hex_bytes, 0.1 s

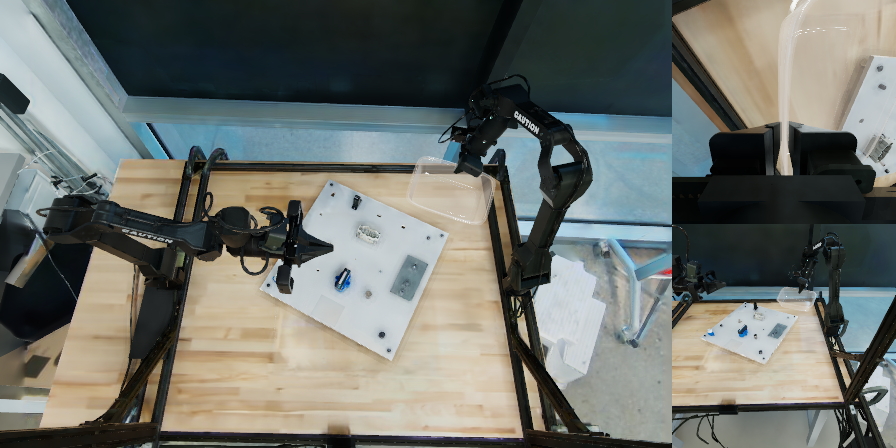R 343 916 606, -34 92 -20, -33 -31 -89, 4. Camera 1023, 0 90 43, 100 0 0

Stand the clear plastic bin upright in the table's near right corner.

83779E8778187EC837FFF
